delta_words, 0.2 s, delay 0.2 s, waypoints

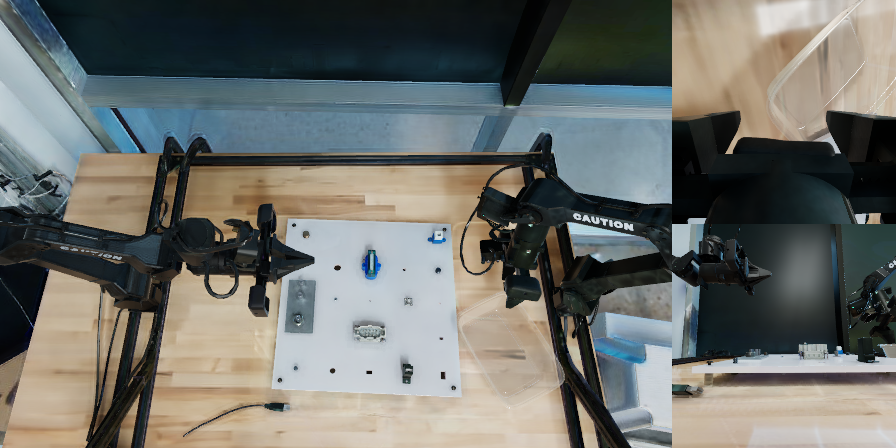R 340 960 294, -9 88 -48, -18 -48 -86, 79. Camera 1044, -2 91 42, 100 2 0

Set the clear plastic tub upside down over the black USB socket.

R left 2 down 6 near 3 tipaway 0 close 5
